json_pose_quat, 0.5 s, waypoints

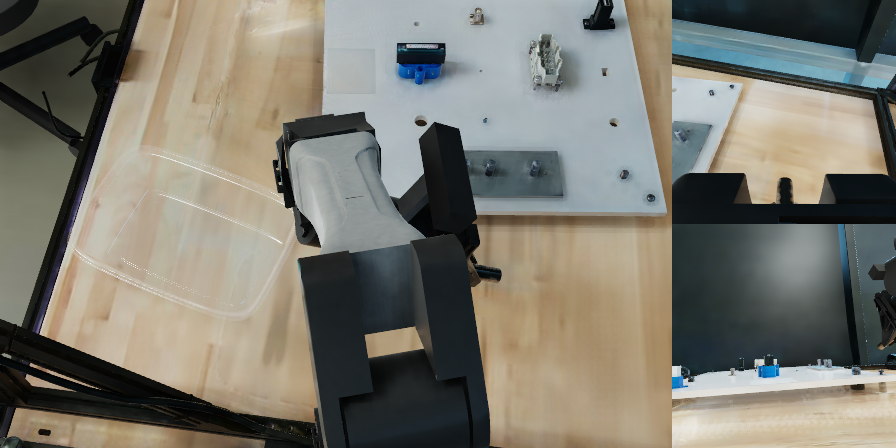R 184 -77 90, 16 -87 -46, -97 -21 6, 13. Camera -192 1 843, 48 7 -87, 14 -99 0
{"arm": {"position": [0.184, -0.077, 0.090], "rotation": [0.345, 0.676, -0.523, 0.387], "gripper": 0.013}}

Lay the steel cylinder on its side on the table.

{"arm": {"position": [0.195, -0.099, 0.043], "rotation": [0.361, 0.640, -0.502, 0.457], "gripper": 0.000}}
